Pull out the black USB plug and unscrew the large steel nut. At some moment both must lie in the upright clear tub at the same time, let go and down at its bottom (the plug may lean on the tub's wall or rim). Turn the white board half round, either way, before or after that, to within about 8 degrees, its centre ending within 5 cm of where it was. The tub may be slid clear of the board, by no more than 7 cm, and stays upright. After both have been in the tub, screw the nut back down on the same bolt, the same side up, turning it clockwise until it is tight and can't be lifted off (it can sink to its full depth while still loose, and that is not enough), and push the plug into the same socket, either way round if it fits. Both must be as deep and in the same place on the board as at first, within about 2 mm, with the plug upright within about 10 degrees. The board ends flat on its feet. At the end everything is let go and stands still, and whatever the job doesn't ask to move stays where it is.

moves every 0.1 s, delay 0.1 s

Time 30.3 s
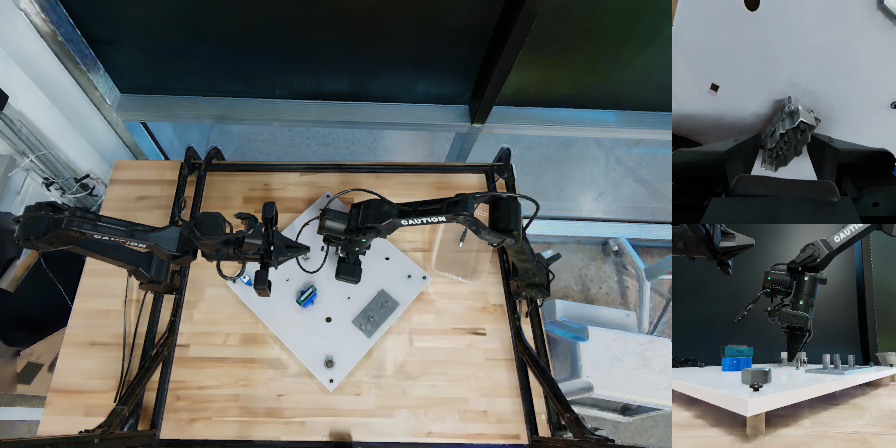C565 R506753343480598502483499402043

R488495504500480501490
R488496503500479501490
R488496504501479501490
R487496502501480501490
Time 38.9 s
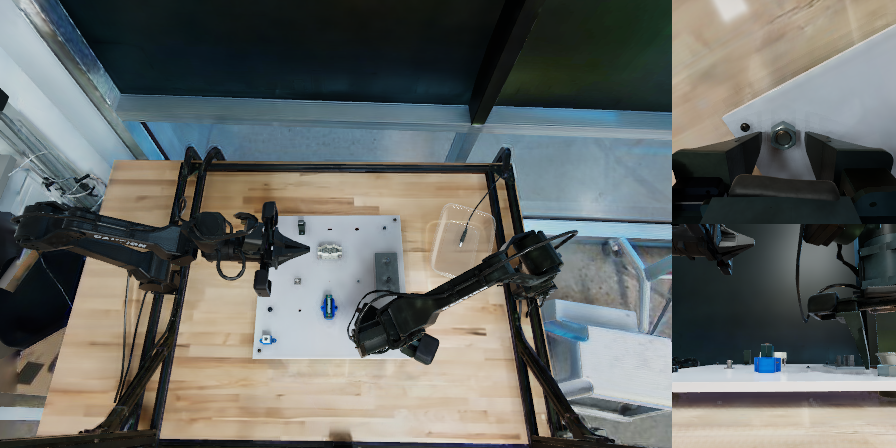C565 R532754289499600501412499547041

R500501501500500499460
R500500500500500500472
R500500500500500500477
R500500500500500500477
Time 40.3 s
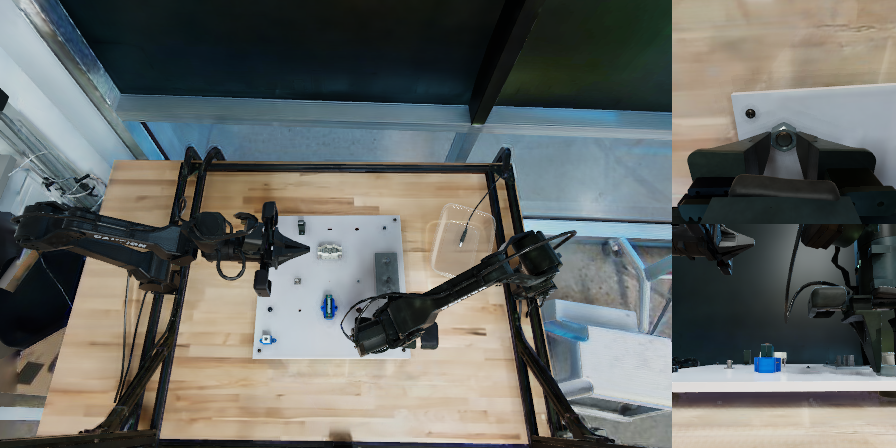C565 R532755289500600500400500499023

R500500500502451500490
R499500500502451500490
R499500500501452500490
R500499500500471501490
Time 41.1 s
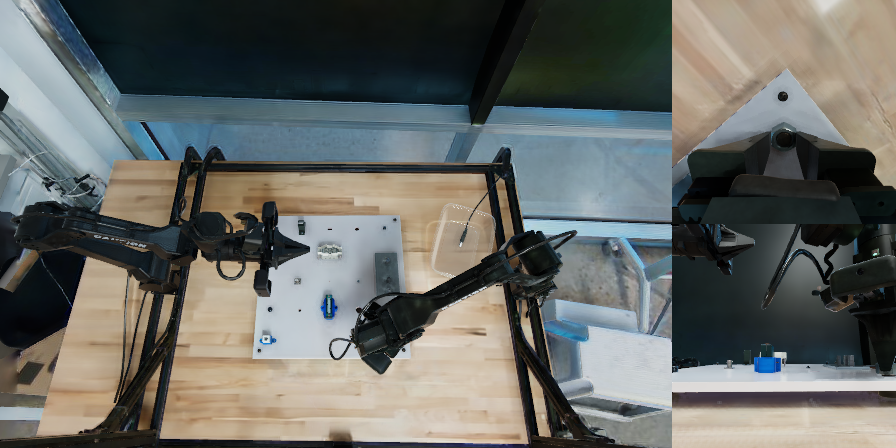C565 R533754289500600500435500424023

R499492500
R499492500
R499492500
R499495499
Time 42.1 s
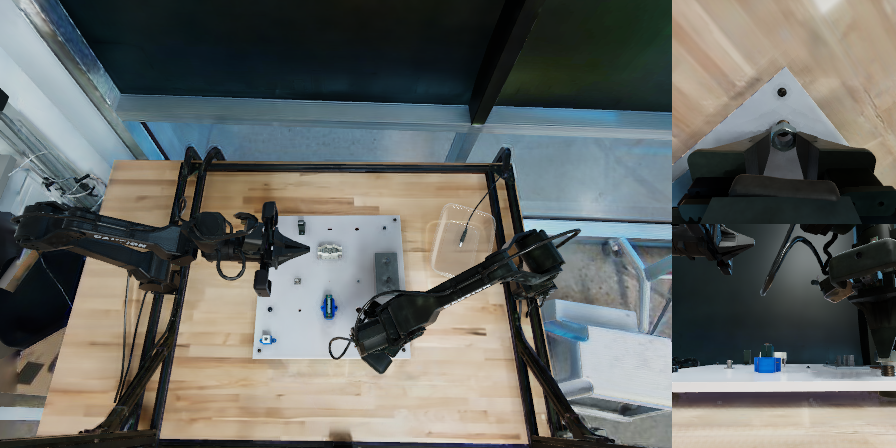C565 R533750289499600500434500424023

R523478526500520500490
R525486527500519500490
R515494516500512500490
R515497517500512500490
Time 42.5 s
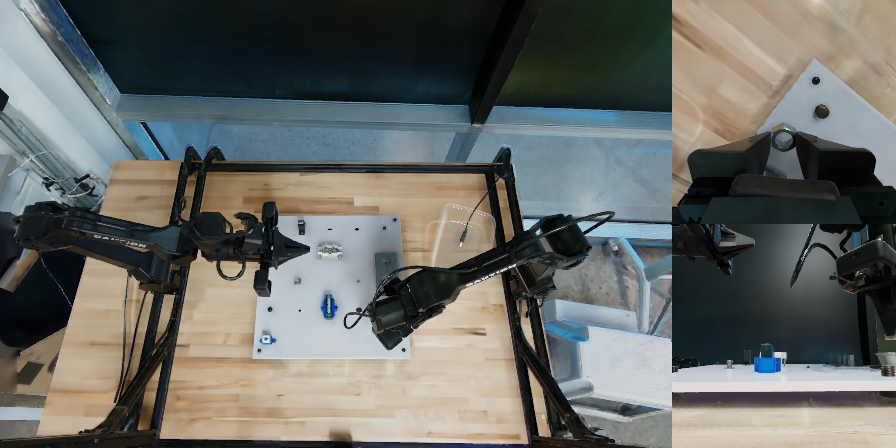C565 R541742298500600501418500443023

R520499523500515500490
R516500518500512500490
R516500517500512500490
R520499522499514500490
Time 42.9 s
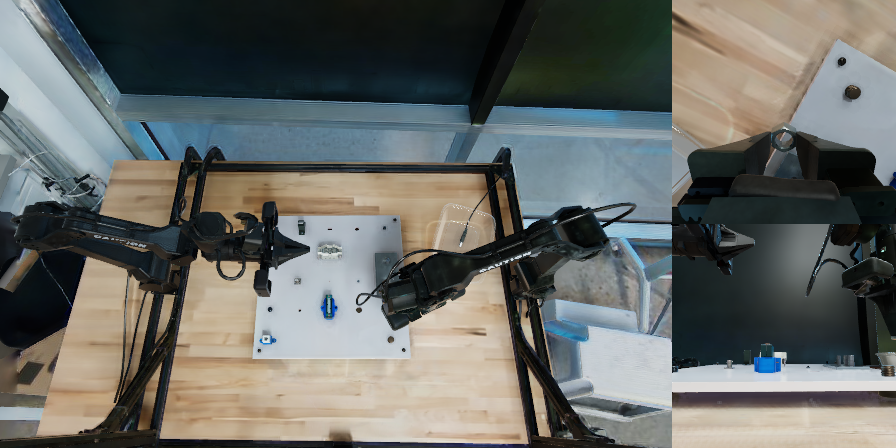C565 R548742305500600501410500457023

R517500519500512500490
R517500518500512500490
R521500523500515500490
R517500519499512500490
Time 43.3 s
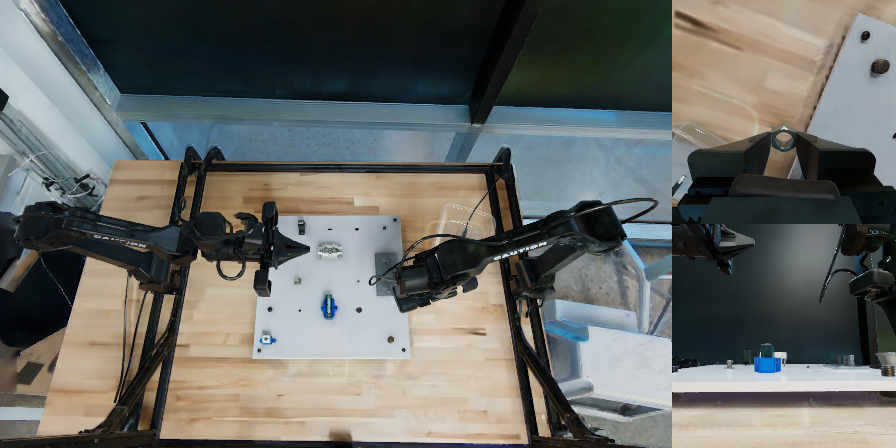C565 R555742313500600501404500474023

R517500518500512500490
R521500523500515500490
R517501519500512500490
R517501518500512500490
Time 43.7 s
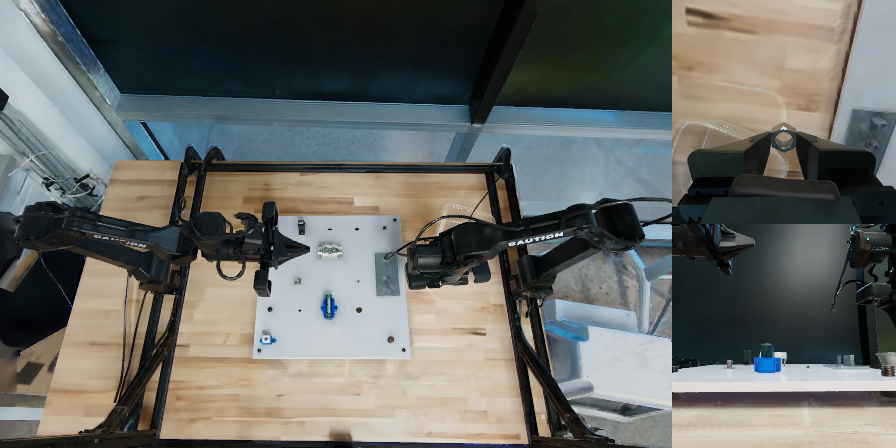C565 R563741321500600501400500493023

R521500522500515500490
R518500519500512500490
R517500518500512500490
R521500522500515500490
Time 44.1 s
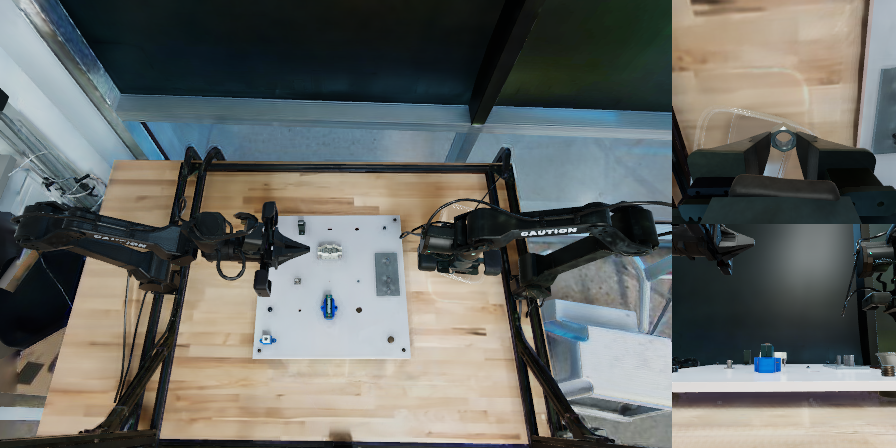C565 R570741328500600501401500510023

R517500519500512500490
R516504516499512500490
R518508519499515500490
R514520516500511500490
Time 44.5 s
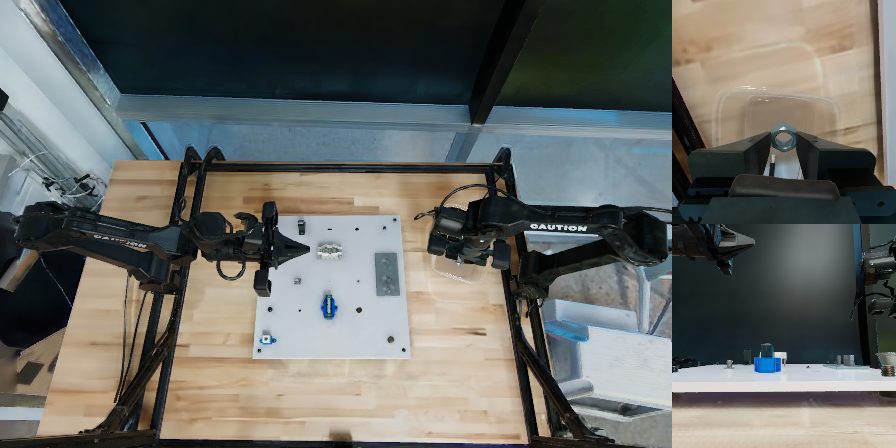C565 R577742336500600501404500529023

R507526508500503500490
R503519503
R501515502
R499516500
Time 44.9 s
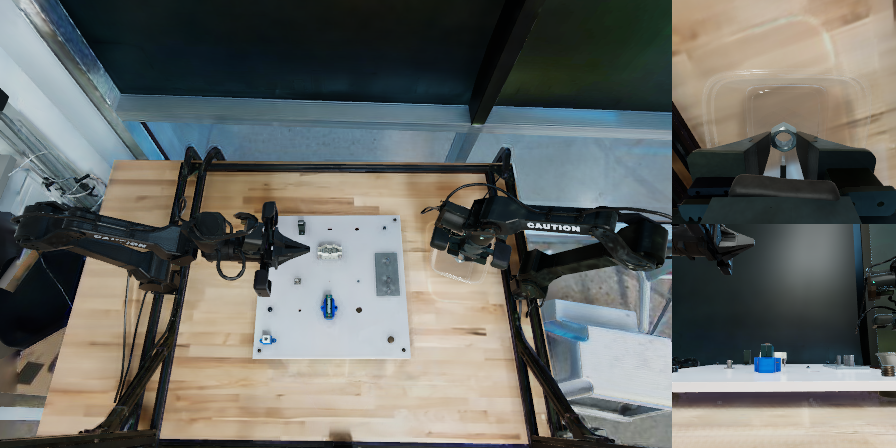C565 R580750339500600501406499535023

R500516500
R500513500
R501510500
R500508500
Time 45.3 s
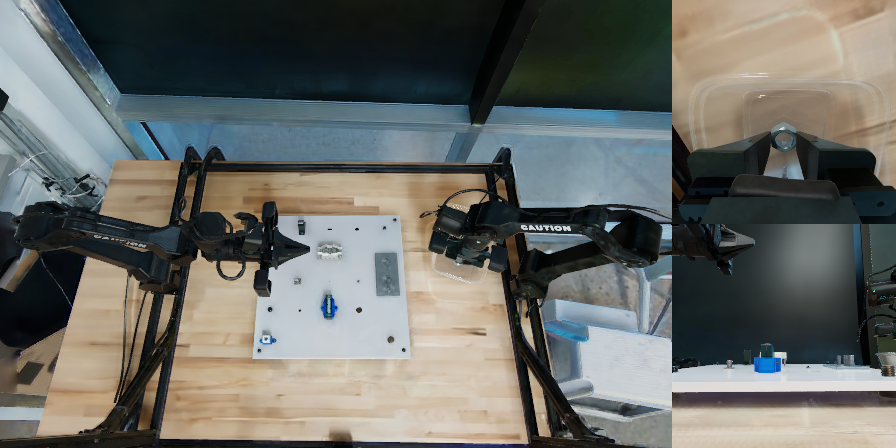C565 R580756339500600501406500534023

R500506500
R500505500
R501506500
R500506500
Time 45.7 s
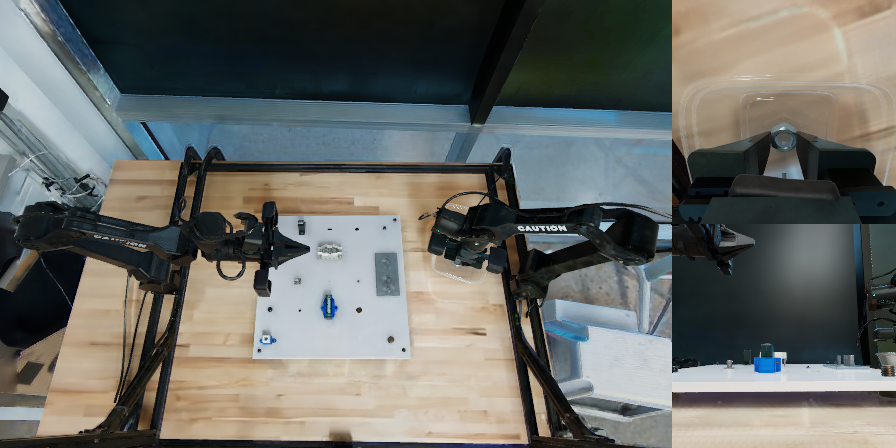C565 R580758339500600501406500534023

R500506499
R500503499
hold
R500501500500501500515
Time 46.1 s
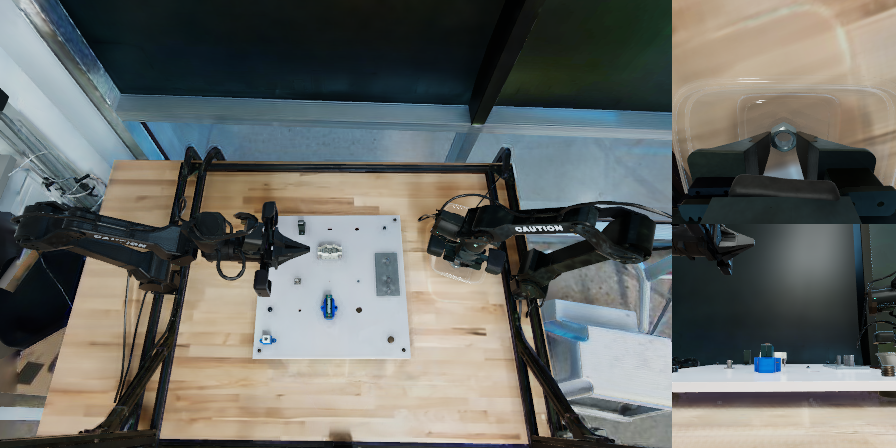C565 R580760339500600501406500534023

R500501500500500500515
R500500500500500500513
hold
hold
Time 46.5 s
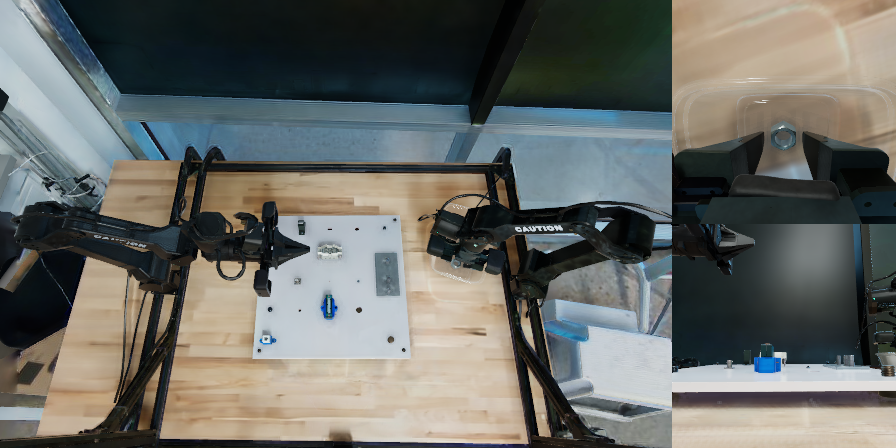C565 R580760339500600501406499535036

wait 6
R501483502
R502467504
R506470515505500498496
R509484523509500496500
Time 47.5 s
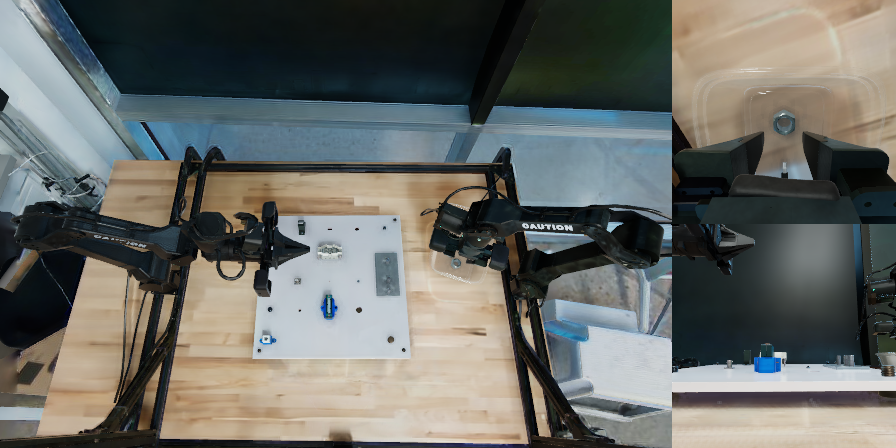C565 R581753340500600501406500535036

R507492523509500497500
R507495518507500498494
R505497515506500498494
R504498513505500498500
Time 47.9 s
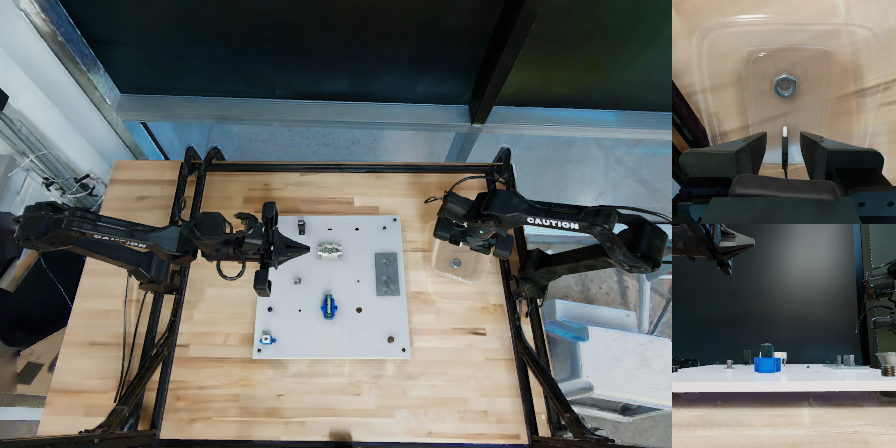C565 R584749348504599512406500535030

R504498511504500499500
R503499508503500499500
R503499507
R502499506502500499500
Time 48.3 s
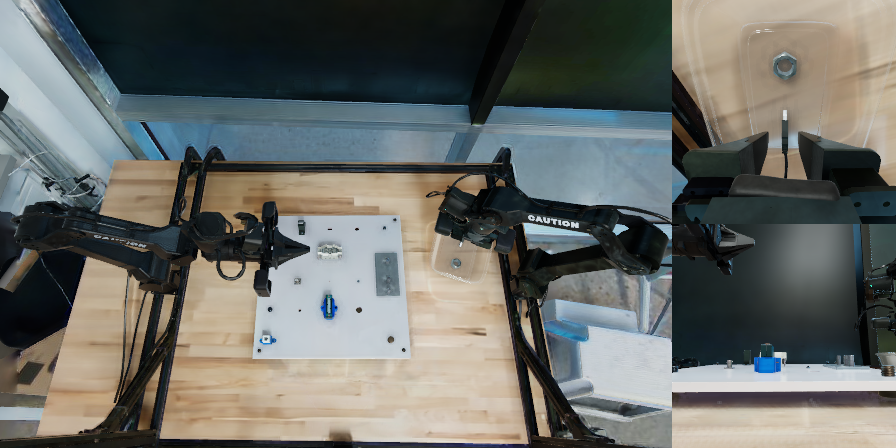C565 R585749352506598517406500535028

R502499507503500499500
R502499506
R502499505502500499500
R501499502
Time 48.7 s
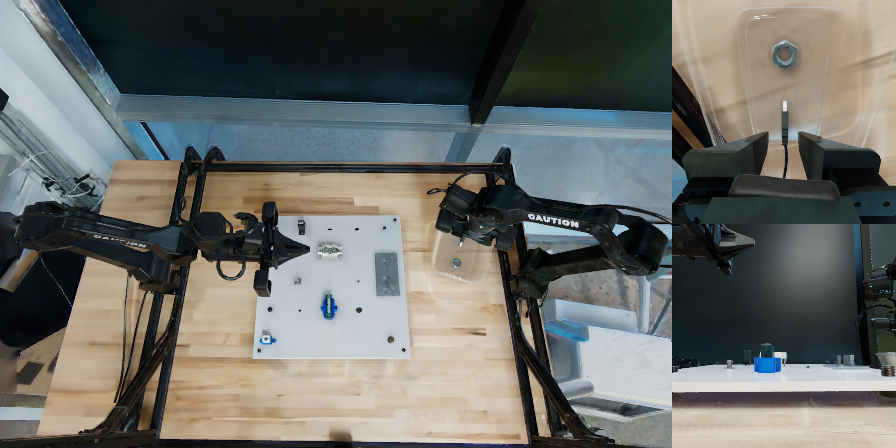C565 R586748355507598520406500535028

R500499502
hold
hold
hold
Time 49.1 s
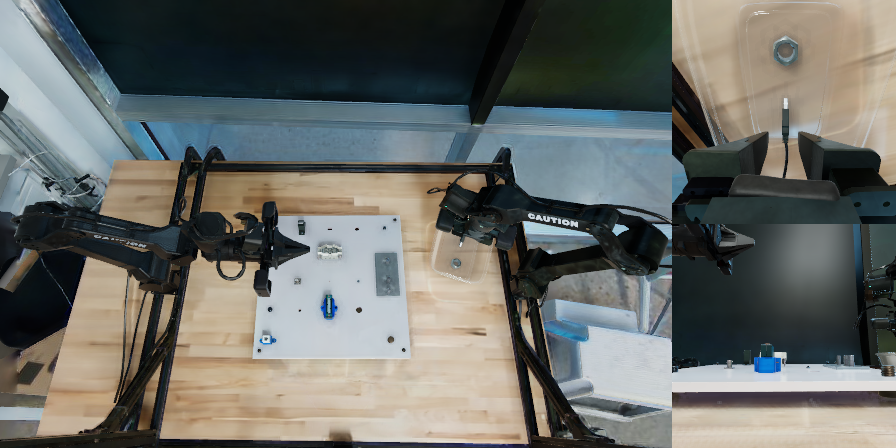C565 R586748355508598520406500535028

hold
R500508501
R501515503
R501518504
R500514503
R500512502
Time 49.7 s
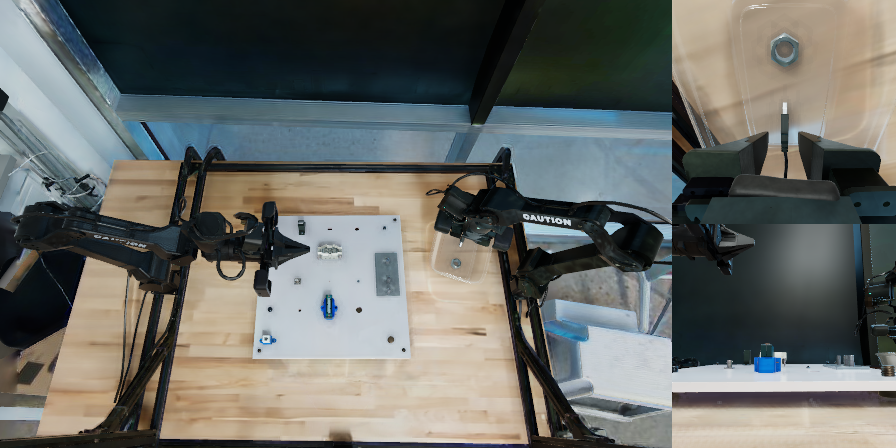C565 R587753356508598521406500535028

R501507501
R501506501
R500505501
R500506501
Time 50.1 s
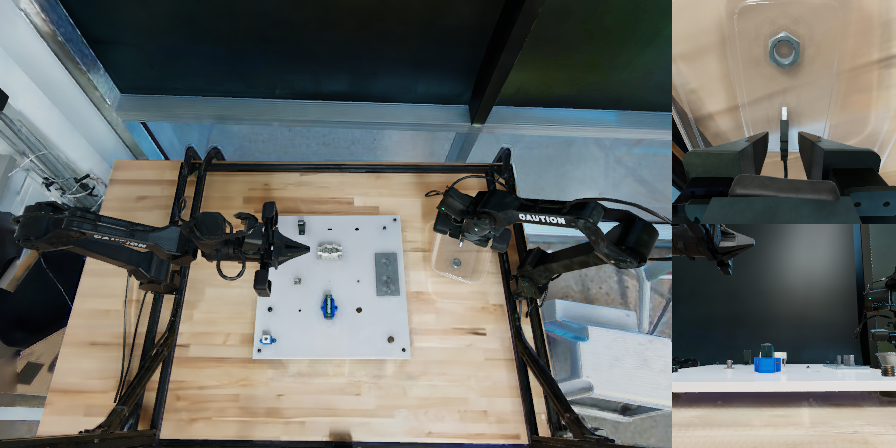C565 R587756357508598521406500535028

R501506501
R500506501
R500506501
R500504501500500501472
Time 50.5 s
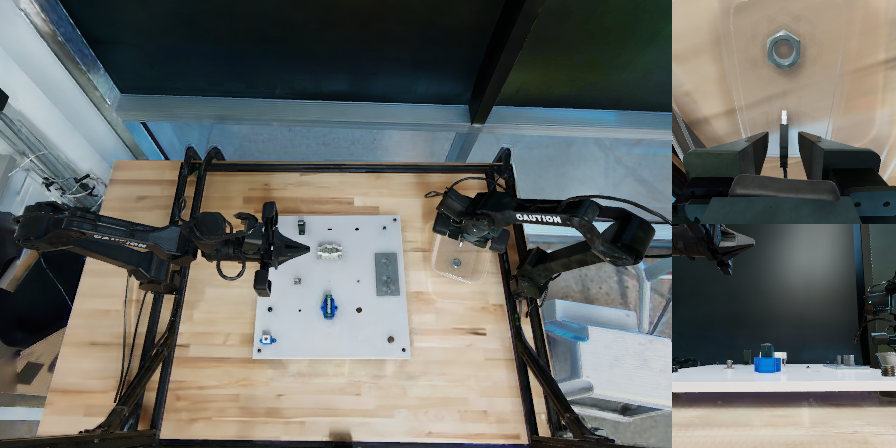C565 R587759357508598521406500535028

R501502500499500501472
R501500499499500500484
R500500499500500500493
R500500500500500500493
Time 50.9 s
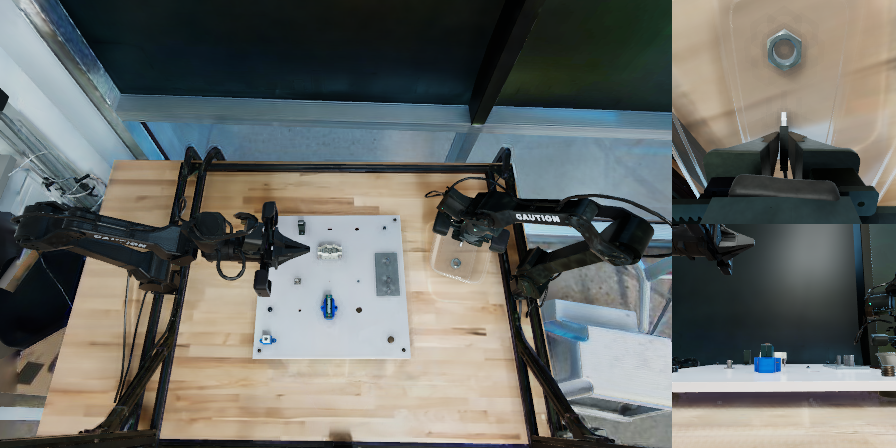C565 R587759357507598520406500535007

R500500501500500500493
hold
hold
hold
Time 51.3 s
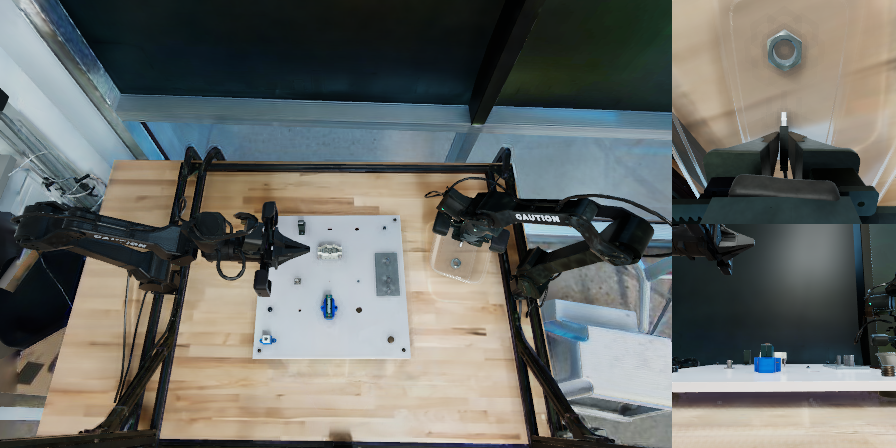C565 R587759357507598520406500535007

hold
R500476500503495502493
R500452499505490503493
R493450499507487504493
R486459500507487504493
R476474503508485506493
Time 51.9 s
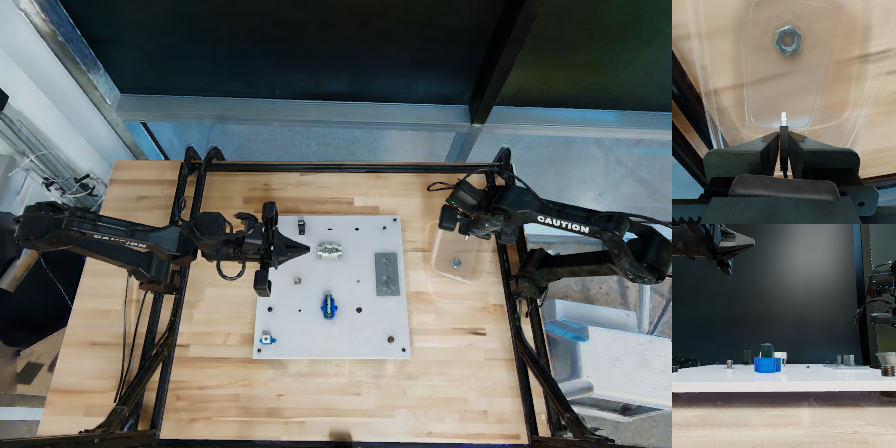C565 R585744357500596527402494521007

R471486503509484506493
R466494502509483506493
R464495502509483506493
R463496502509483506493
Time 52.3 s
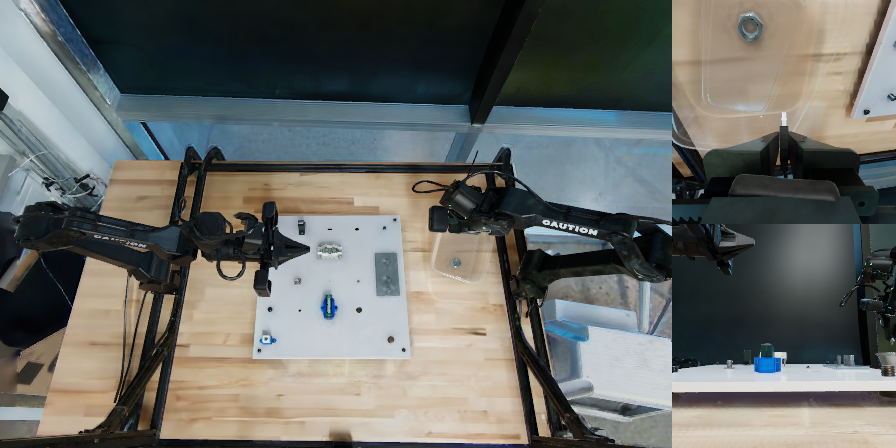C565 R573738359485592537401484498007

R462496503509483506493
R462496503509483506493
R463497502509483506493
R462496502509483506493
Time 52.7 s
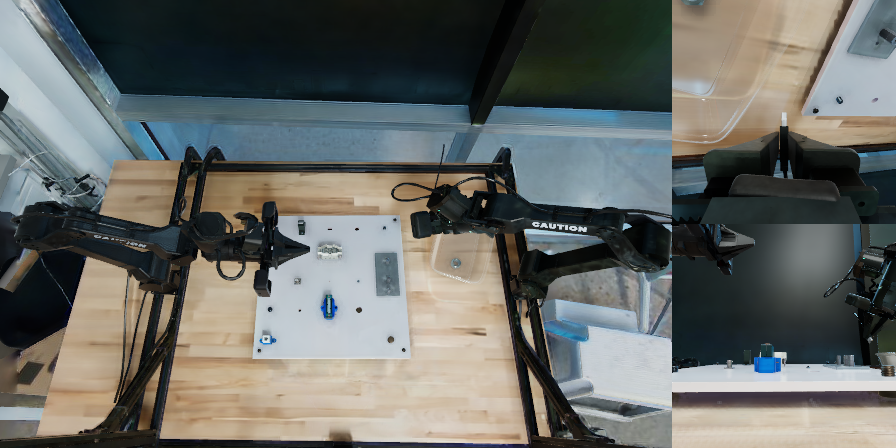C565 R558737360468585542406478473007

R462496502509483506493
R462496502509483506493
R463497502509483506493
R477498501506490503493
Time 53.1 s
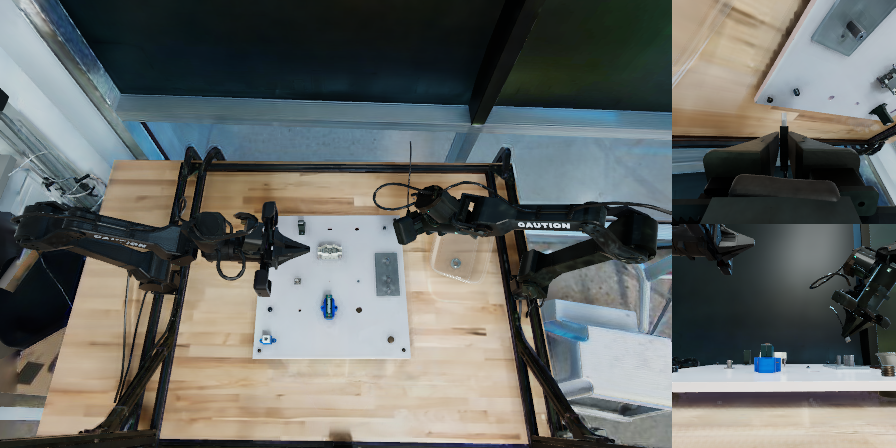C565 R543736362451576542418476449007

R477497501506490503493
R469496502507487505493
R462496502509483507493
R462496502509482507493
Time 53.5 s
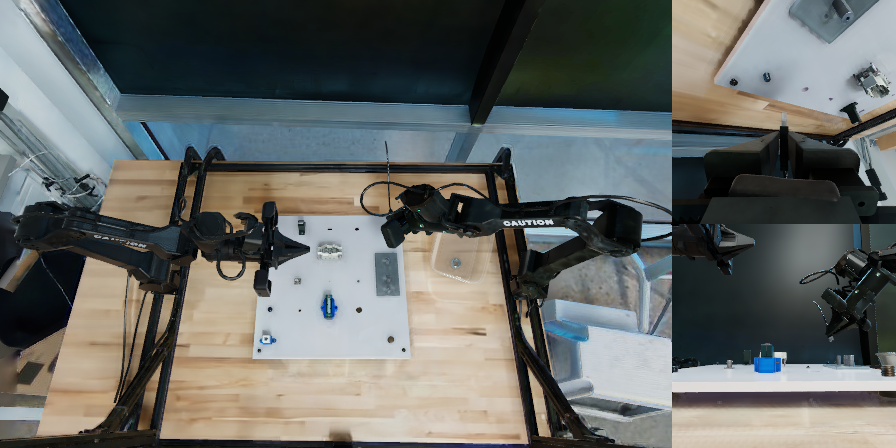C565 R531735362440569539430477433007

R462496502509483506493
R462496501509483506493
R463496501509483506493
R463496502509483506493
